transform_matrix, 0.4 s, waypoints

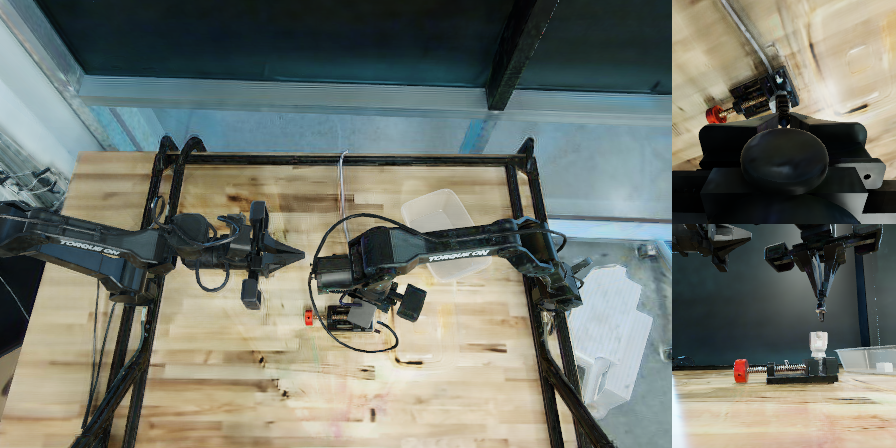R 406 43 151, 0 0 -100, -92 38 0, 10. Camera 472 299 1040, 1 -42 -91, -100 -2 0
matrix: -0.381 -0.925 -0.002 0.406 -0.925 0.381 0.003 0.043 -0.002 0.003 -1.000 0.151; gripper: 0.010

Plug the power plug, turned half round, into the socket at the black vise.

matrix: -0.281 -0.960 -0.003 0.416 -0.960 0.281 0.002 0.052 -0.001 0.004 -1.000 0.151; gripper: 0.000
